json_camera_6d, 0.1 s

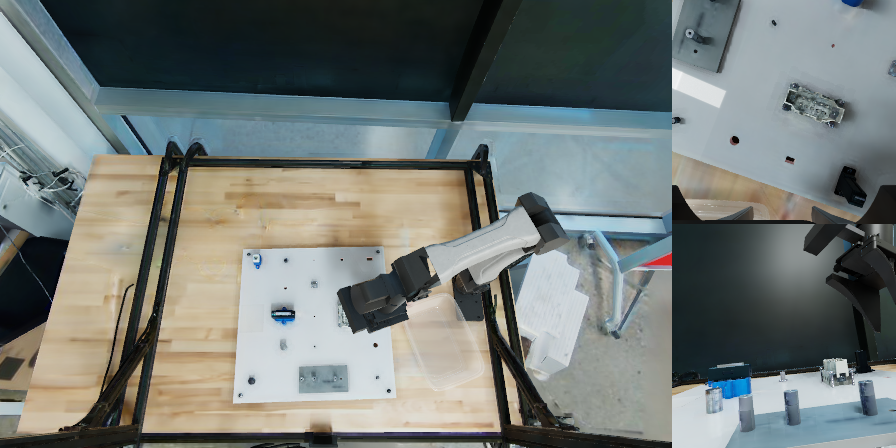R 120 198 956, -26 49 83, -37 -85 38, 50. Camera 1063, 3 -40 -91
{"arm": {"position": [0.120, 0.198, 0.956], "rotation": [-0.894, 0.209, -0.396, -0.368, -0.848, 0.383], "gripper": 0.050}}

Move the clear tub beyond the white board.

{"arm": {"position": [0.119, 0.218, 0.935], "rotation": [-0.649, 0.399, -0.648, -0.742, -0.518, 0.425], "gripper": 0.044}}
